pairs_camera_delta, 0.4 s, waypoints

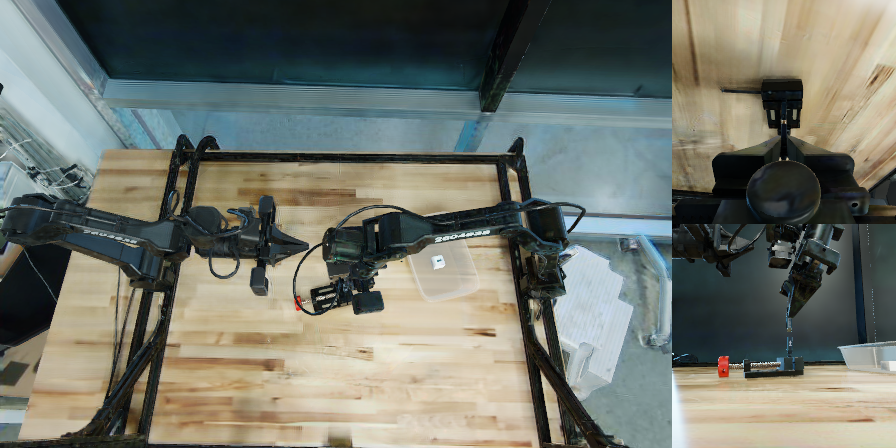R 28 125 942, -32 45 83, 20 89 -41, 7. Camera 1029, -1 -42 -91

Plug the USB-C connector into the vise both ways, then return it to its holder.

position x=+2 y=+3 z=+6 rotation rx=+0.0 ry=-0.7 rz=+0.3 grip=-7
